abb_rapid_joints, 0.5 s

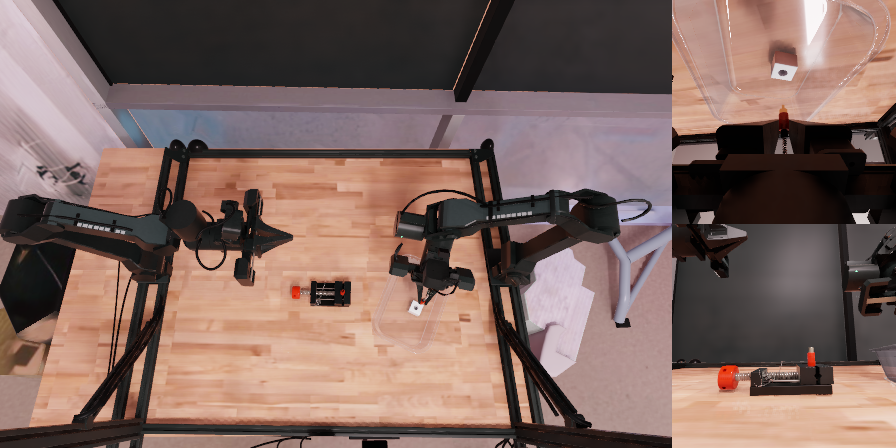R joints -9 81 46 -52 -45 -86, 239 84 95, 14 69 -71, -98 21 1, 10. Camera 468 303 1025, -3 -40 -92, -100 0 3
MoveAbsJ [-9.1,81.4,46.0,-52.3,-44.8,-86.1], vmax, fine, tool0;
g_MoveTo 10.3;

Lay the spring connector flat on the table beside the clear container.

MoveAbsJ [-1.8,80.1,48.7,-50.8,-38.8,-82.6], vmax, fine, tool0;
g_MoveTo 0.0;
